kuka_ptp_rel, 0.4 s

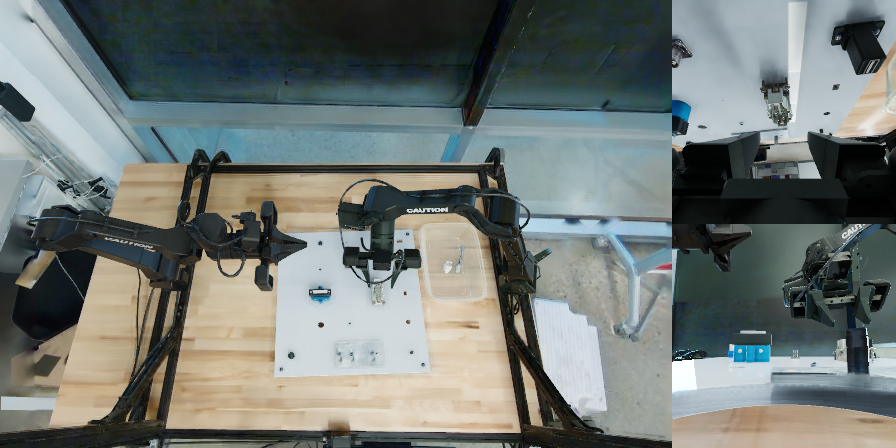R joints -14 119 90 -75 -42 -105, 362 27 95, -1 69 -72, -100 5 7, 52. Camera 454 298 1027, 2 -42 -91, -100 -2 -2

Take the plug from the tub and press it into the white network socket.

PTP_REL {A1 0.01, A2 3.19, A3 1.41, A4 -0.77, A5 -1.85, A6 -6.93}
GRIP(52.2)
